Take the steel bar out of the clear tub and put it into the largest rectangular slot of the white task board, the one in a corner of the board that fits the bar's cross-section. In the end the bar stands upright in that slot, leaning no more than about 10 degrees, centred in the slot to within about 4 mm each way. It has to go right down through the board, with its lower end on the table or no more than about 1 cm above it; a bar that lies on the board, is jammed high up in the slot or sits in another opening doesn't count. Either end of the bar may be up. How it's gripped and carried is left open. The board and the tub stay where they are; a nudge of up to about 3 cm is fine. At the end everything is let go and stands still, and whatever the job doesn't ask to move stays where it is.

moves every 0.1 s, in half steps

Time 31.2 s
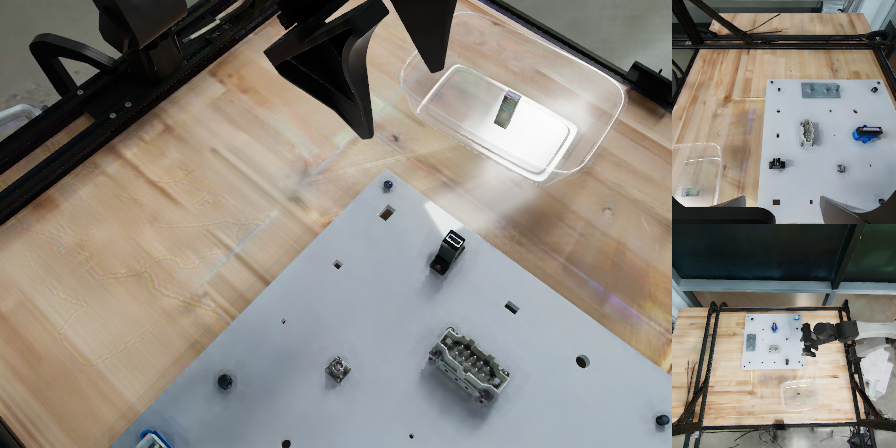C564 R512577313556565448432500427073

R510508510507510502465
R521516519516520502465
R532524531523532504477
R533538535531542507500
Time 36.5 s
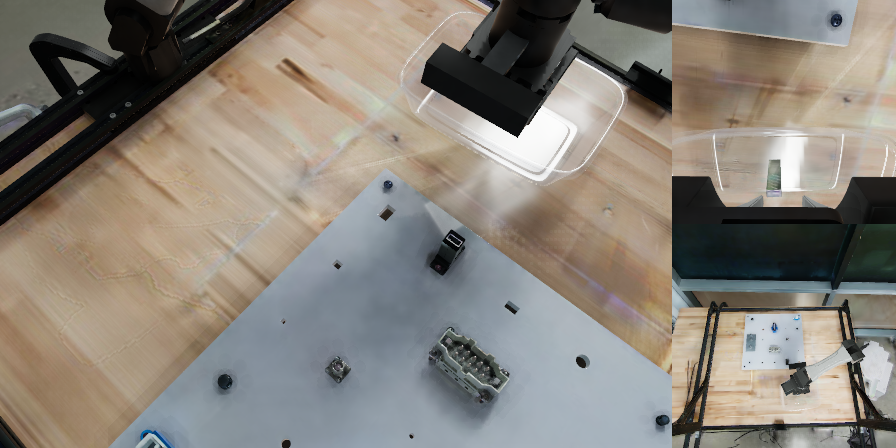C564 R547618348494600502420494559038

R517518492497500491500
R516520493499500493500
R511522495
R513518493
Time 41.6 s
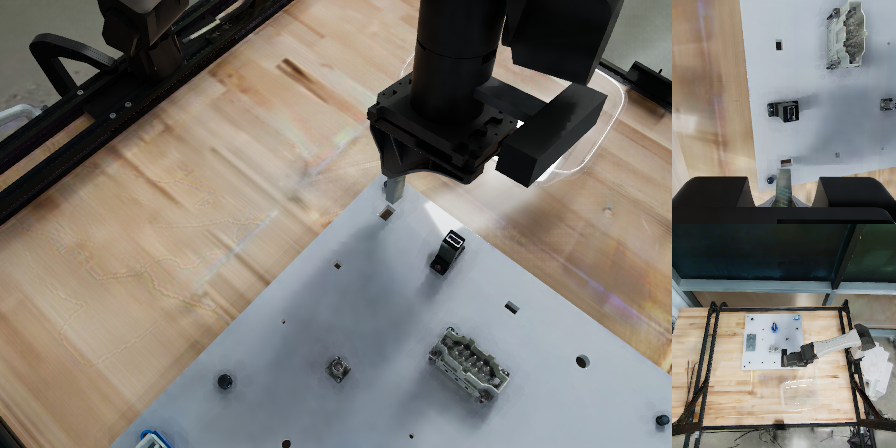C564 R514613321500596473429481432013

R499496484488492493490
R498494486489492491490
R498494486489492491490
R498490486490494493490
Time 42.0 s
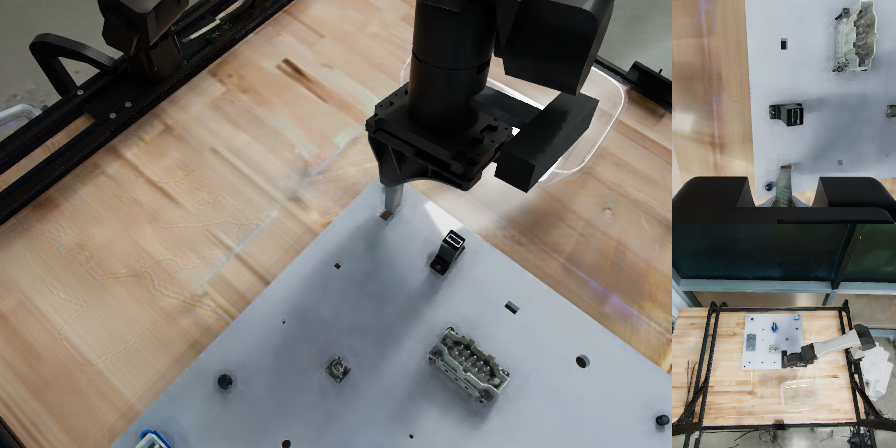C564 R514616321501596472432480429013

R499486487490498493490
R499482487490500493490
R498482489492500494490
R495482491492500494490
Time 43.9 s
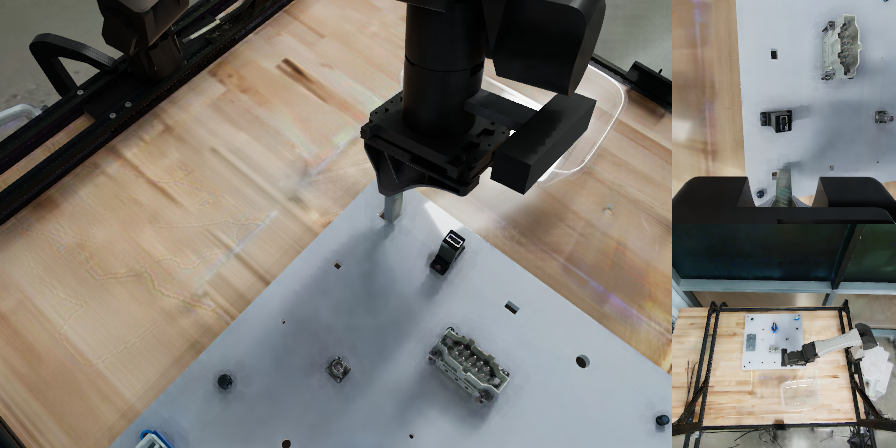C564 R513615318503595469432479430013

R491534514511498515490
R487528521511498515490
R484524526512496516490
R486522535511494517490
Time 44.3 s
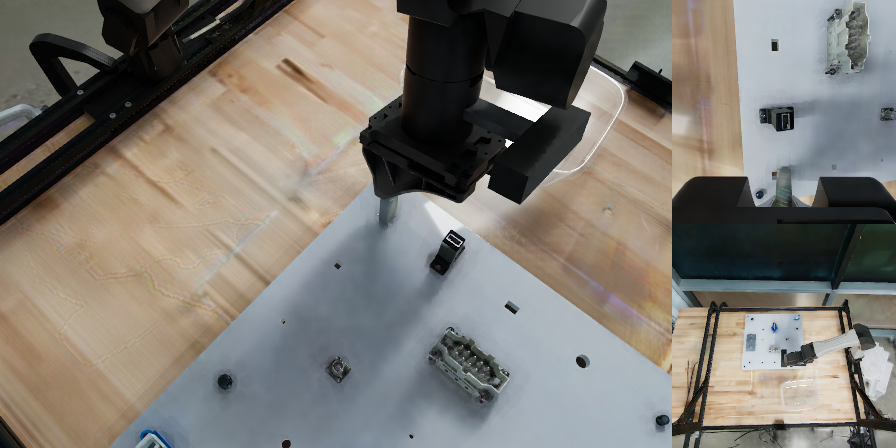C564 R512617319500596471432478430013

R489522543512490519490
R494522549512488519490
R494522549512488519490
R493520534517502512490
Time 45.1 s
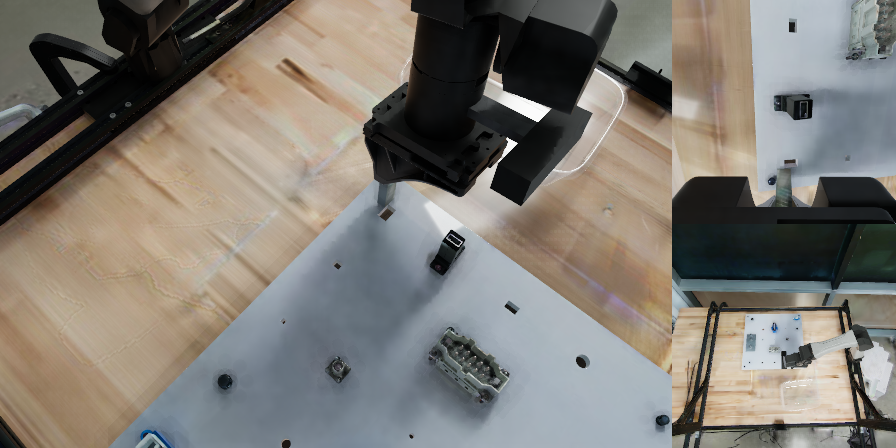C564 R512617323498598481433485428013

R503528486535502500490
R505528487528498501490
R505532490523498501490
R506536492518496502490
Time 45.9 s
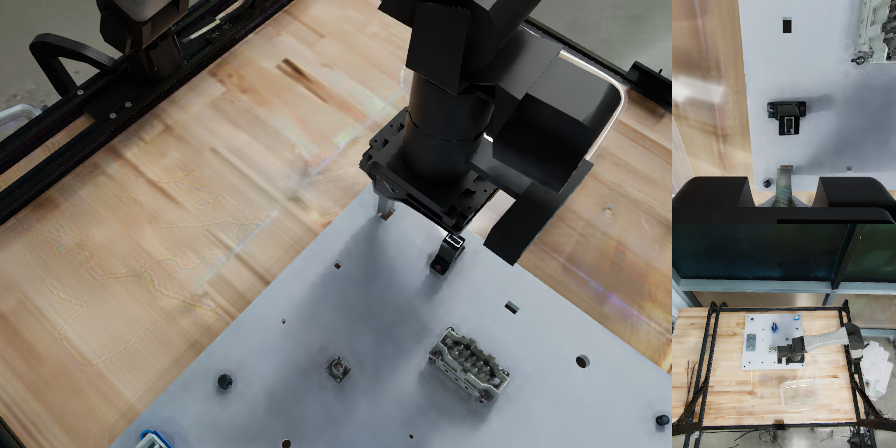C564 R512617319500600498432499427013

R506556486
R506556486
R506556486
R506554486
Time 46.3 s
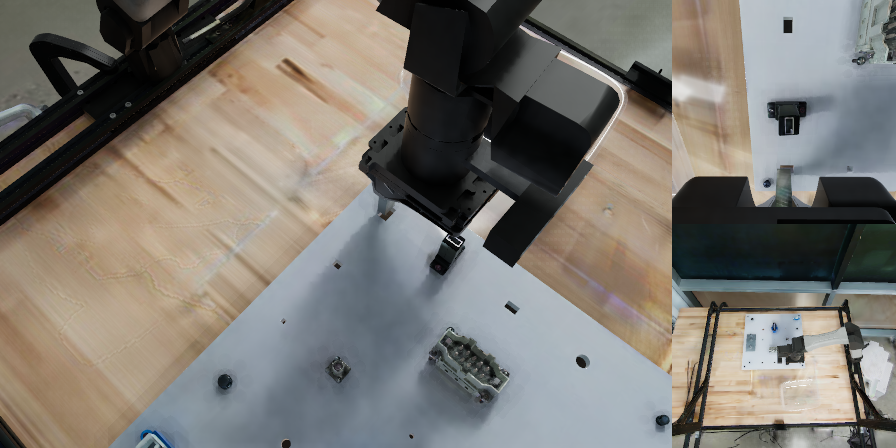C564 R512617319501600499432499426013

R506554486
R506556486
R506556486
R506554486
R506554486
R506556486
R505532490501500504490
R503510494
R503488497501500501490
R501466499
R499466499490500498490
R496474498479500498490
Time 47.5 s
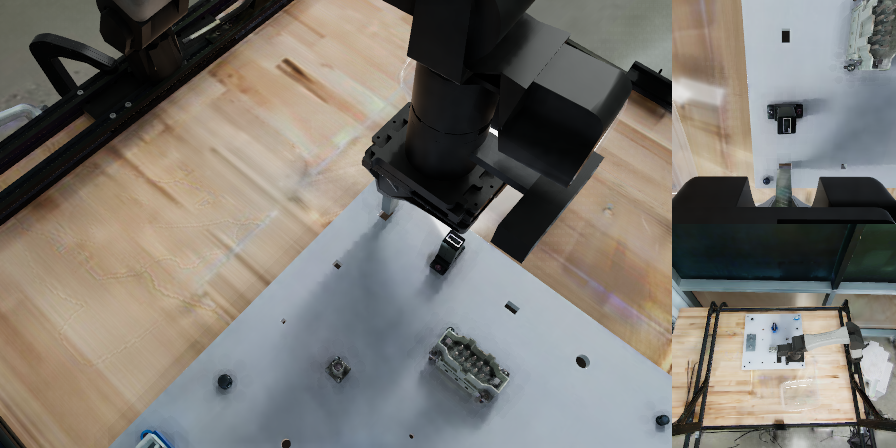C564 R512614318502600495432498426013

R492484500470500498490
R494488497463502496490
R504490493462502494490
R507492488459504492490
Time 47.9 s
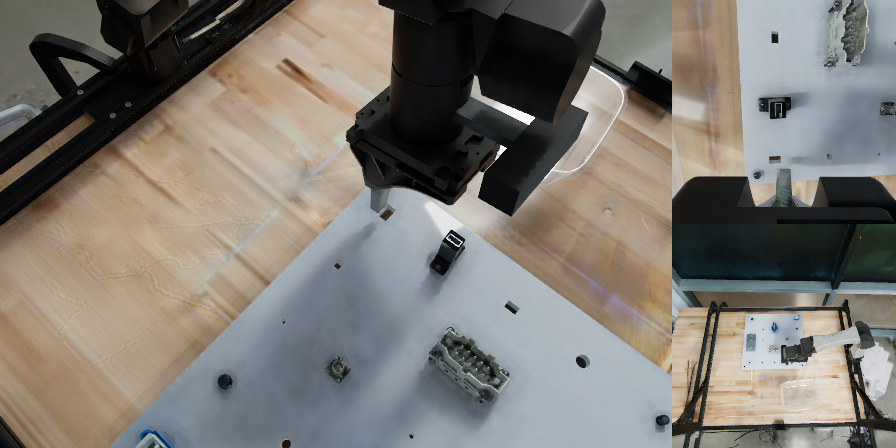C564 R510612318503598479433486427013

R510500488469504493490
R513506493482504495490
R516512496490504495490
R516518502494504497490
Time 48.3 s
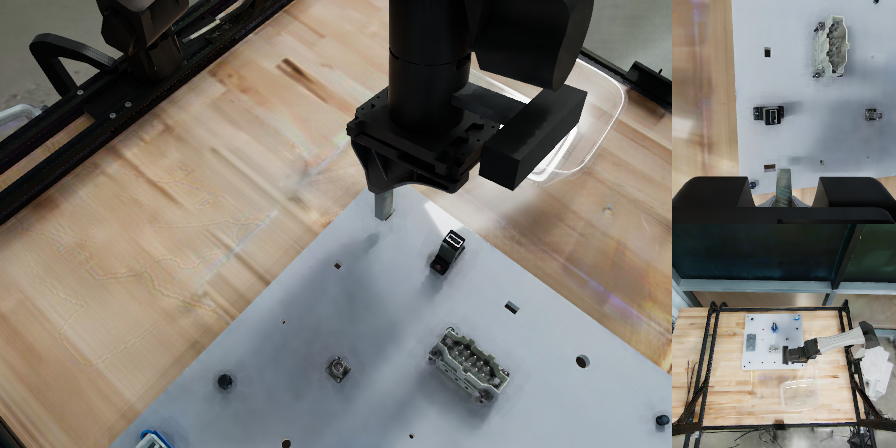C564 R511612317505595469432480429013

R512520507
R510514507
R508510506
R505510506
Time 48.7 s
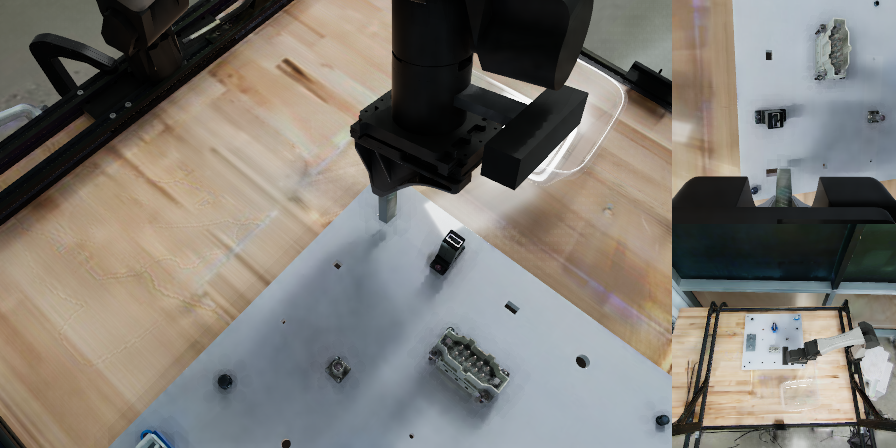C564 R512613317505594467432480430013

R504510507
R503510509
R503510509
R501508507
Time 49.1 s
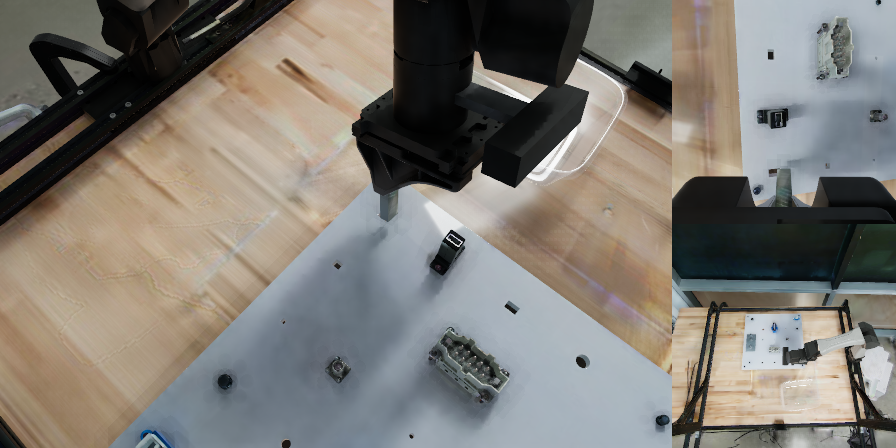C564 R512614318505594468432480430013

R500506503
R499506501
R499506499
R499506501
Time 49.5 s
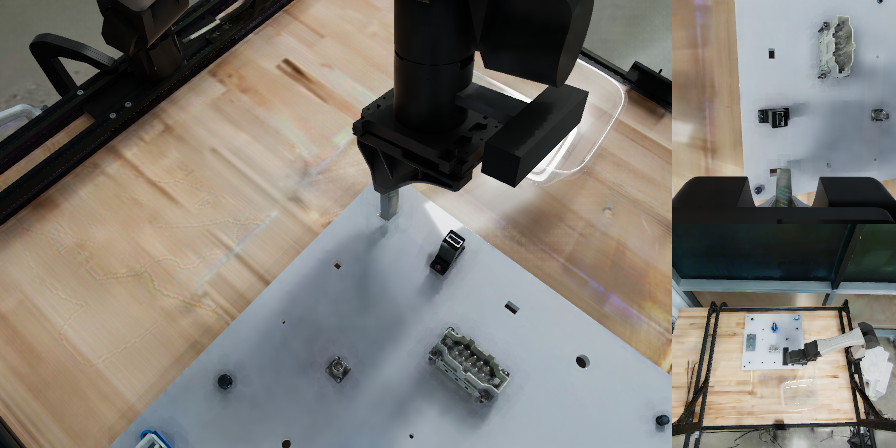C564 R512614318505595468431480430013

R500504500
hold
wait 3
R503506500501498501490
R506512503503496503490
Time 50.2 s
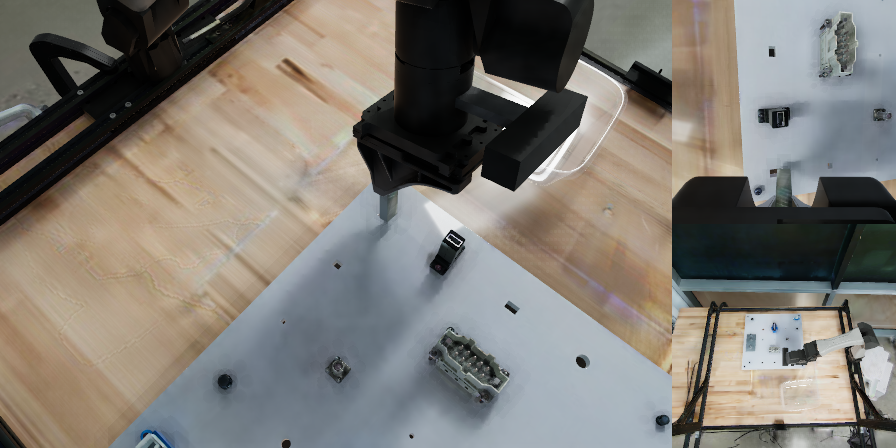C564 R512615318504595468432480430013

R506518503504498504490
R507516502
R506516500503498503490
R506516500503498503490
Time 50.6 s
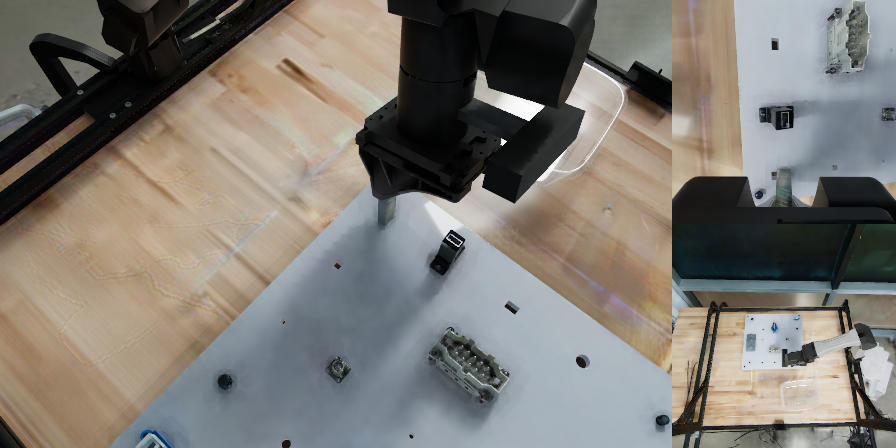C564 R512618319502595470432479429013

R503518503504498504490
R500520508505498509490
R495522515508496512490
R489522521511496512490
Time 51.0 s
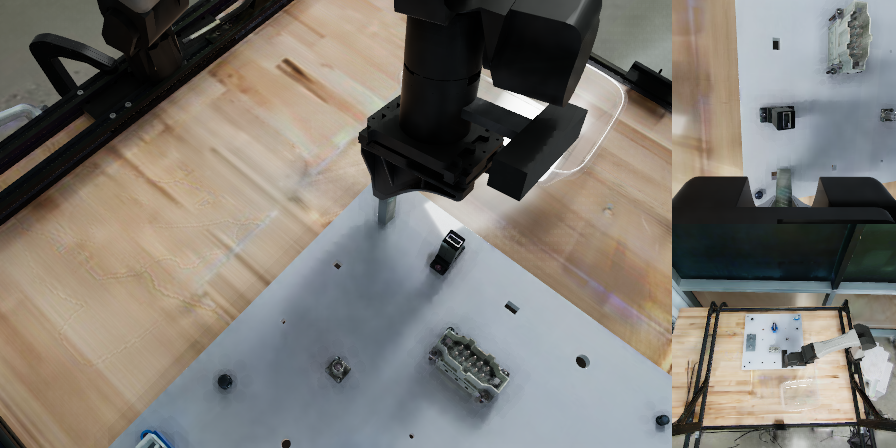C564 R512618319500595469434477429013

R489522532512492513490
R490522542514490515490
R491522552515488516490
R494522558518486516490
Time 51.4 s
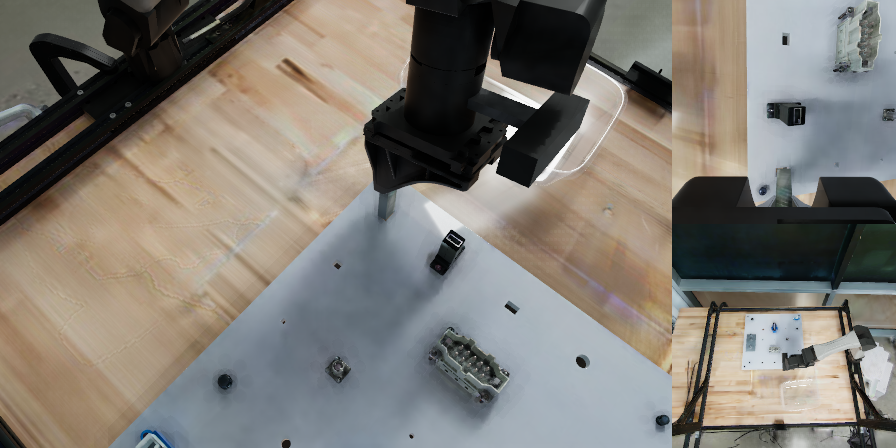C564 R512618321497594467437473427013

R493522548525502509490
R490518542534516501490
R493518534542516499490
R496518528550512497490
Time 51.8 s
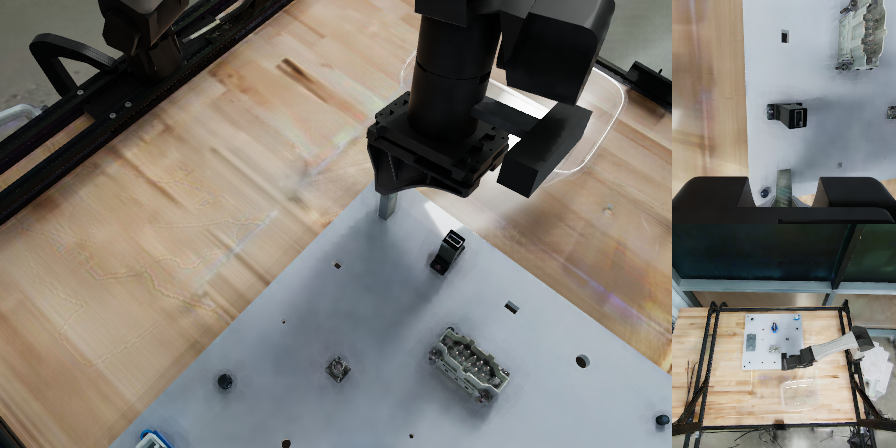C564 R513619320496596472434476429013

R497518517551506496490
R498518510548500496490
R500518511540498496490
R500520508531496498490
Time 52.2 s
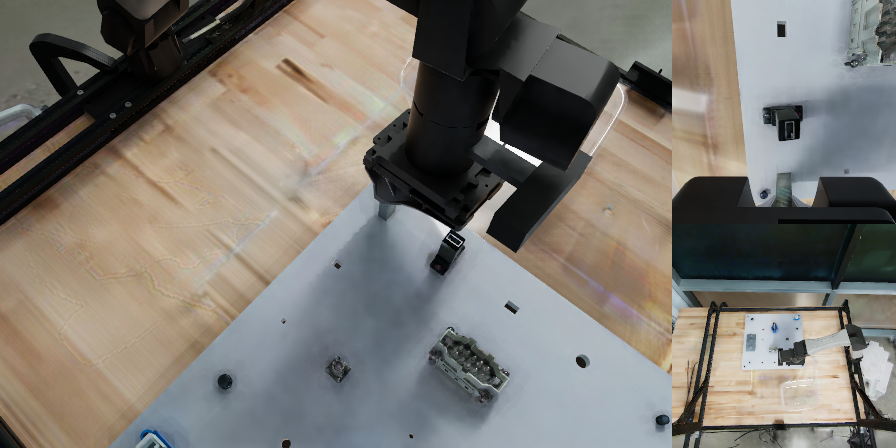C564 R512620319497599488432490428013

R500520506526496498490
R501518501521498499490
R500506503517498498490
R500500503513498496490
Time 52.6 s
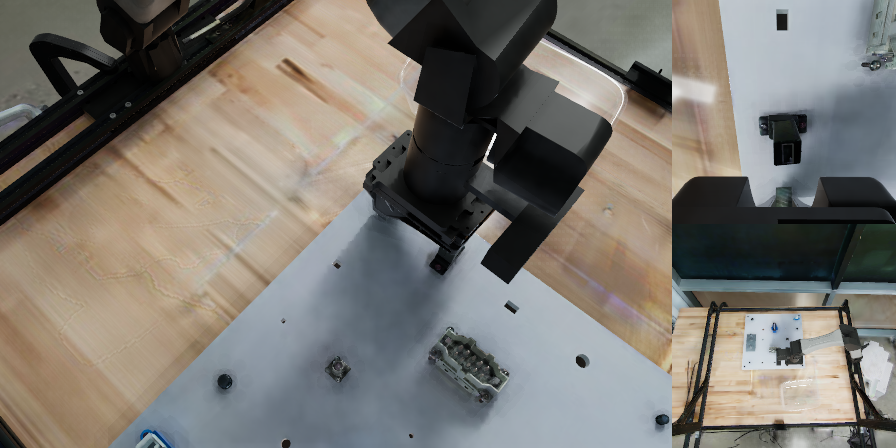C564 R512624318496600496432495427013

R501500501507498496490
R500504500507498496490
R500504500506498497490
R500504500506498497490
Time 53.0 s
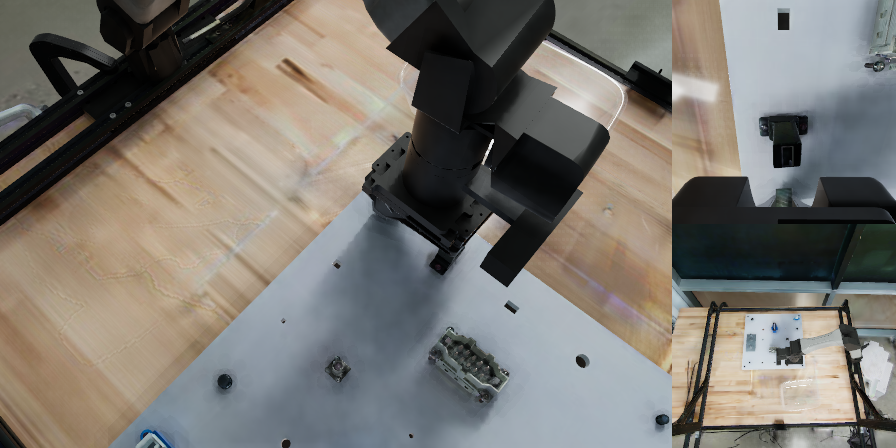C564 R512624318497600497432496426013

hold
hold
hold
R500500500504500499526
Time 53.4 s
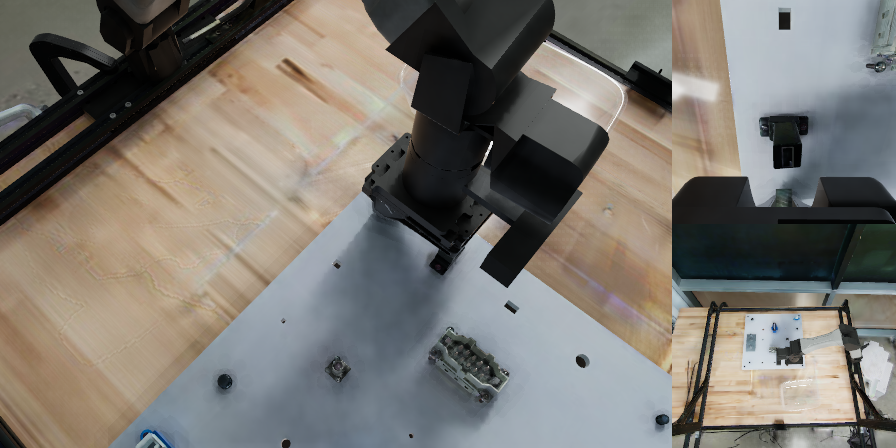C564 R512624318497600498433497426013

R500500500503500497526
R501500501501500499524
hold
hold
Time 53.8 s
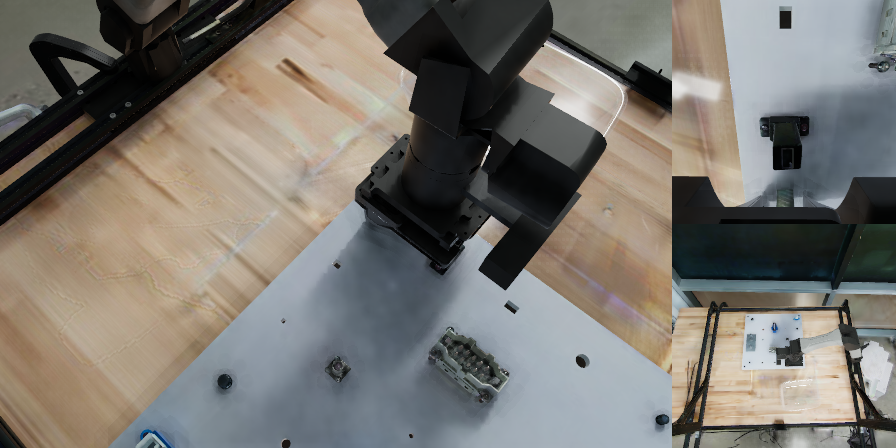C564 R512625318498600499433498426039

hold
hold
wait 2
R501474499
R501450499
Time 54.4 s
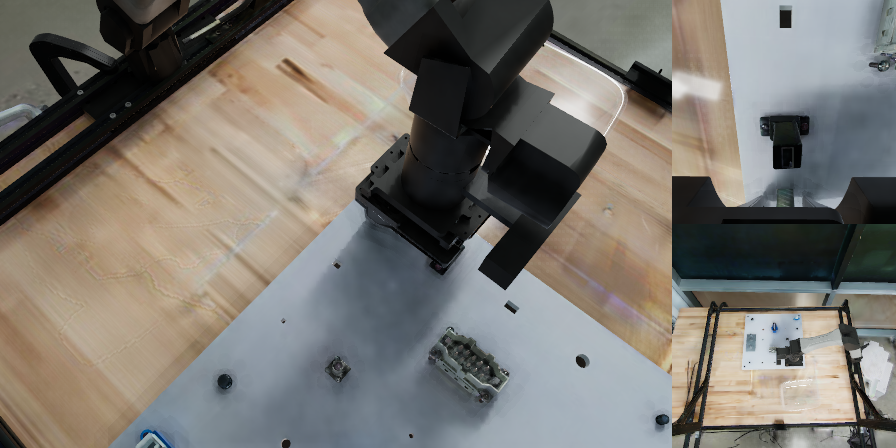C564 R512624319498600500433498426038

R501406499
R501372499
R494396503
R485434511
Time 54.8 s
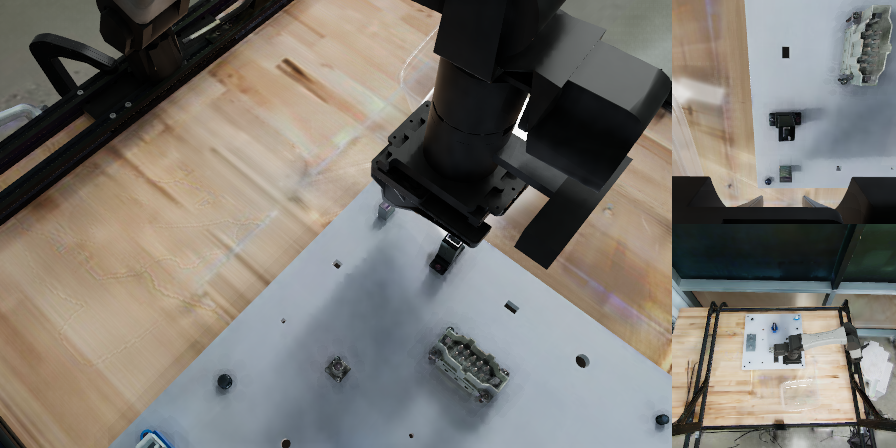C564 R515610316501600497433498426038

R477470519505500506500
R481482515505500506500
R488484508
R493484504
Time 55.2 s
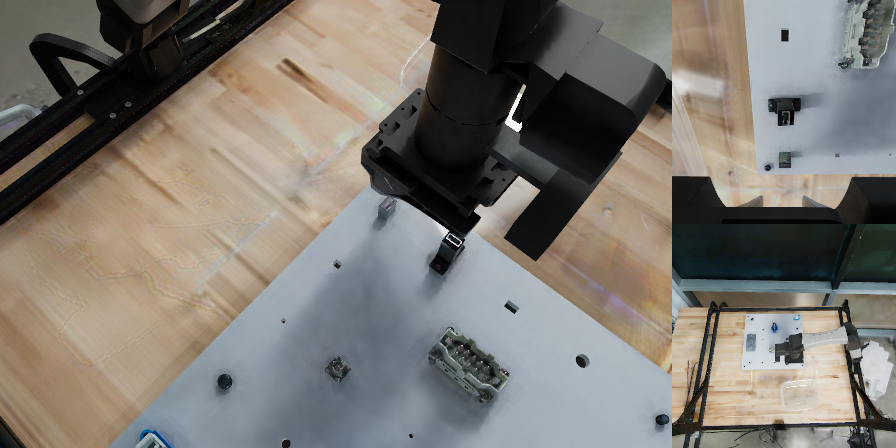C564 R513609318497600500433498426038

R499486501
R501486499
R503488497
R503490497
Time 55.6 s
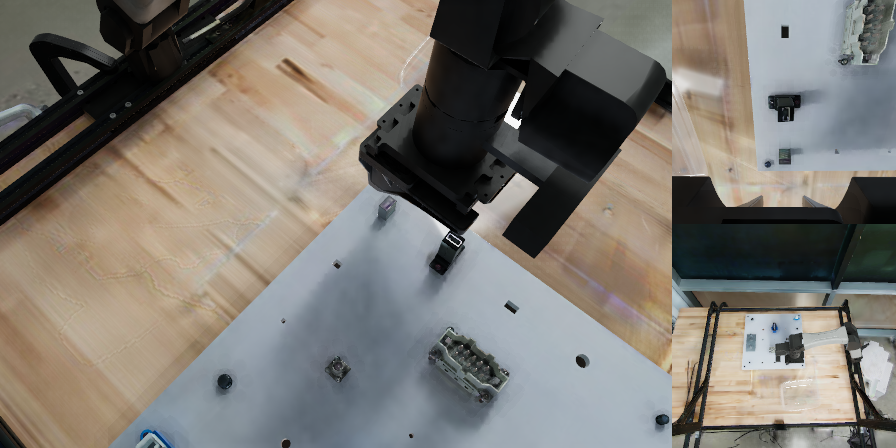C564 R512608319497600501433498426038

R503492497
R503496497
hold
hold
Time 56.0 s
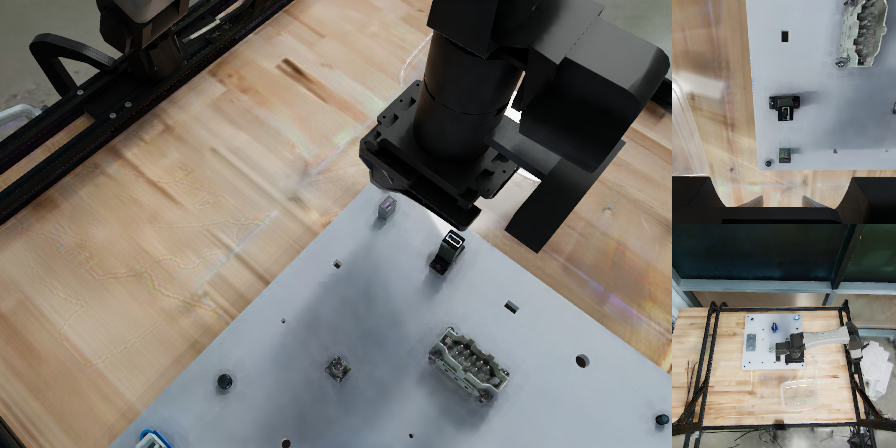C564 R513607318498600500433498426038

hold
hold
hold
hold
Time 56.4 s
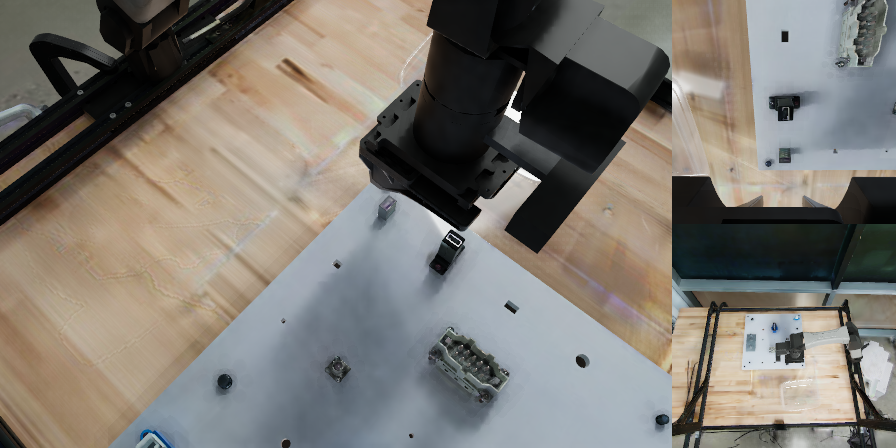C564 R513607318498600500433498426038

hold
hold
hold
hold
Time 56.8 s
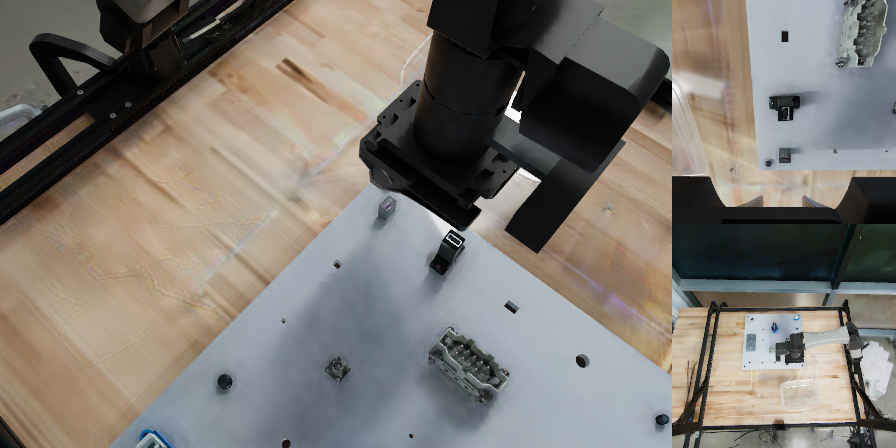C564 R513607318498600500433498426038

hold
hold
hold
hold
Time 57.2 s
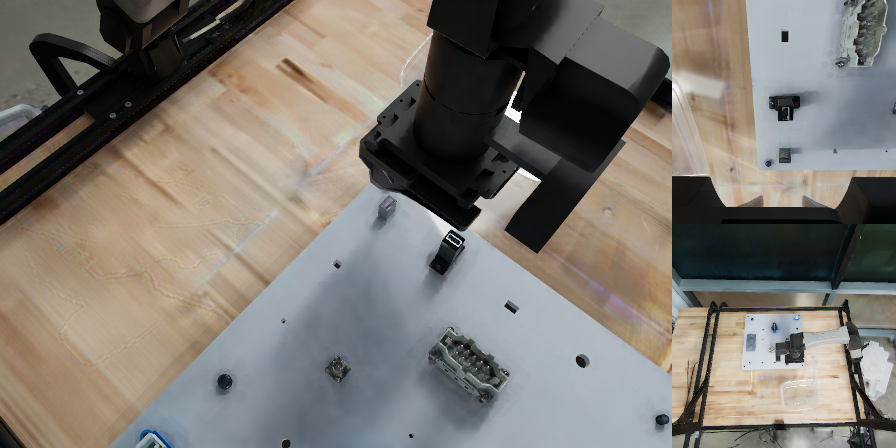C564 R513607318498600500433498426038

done
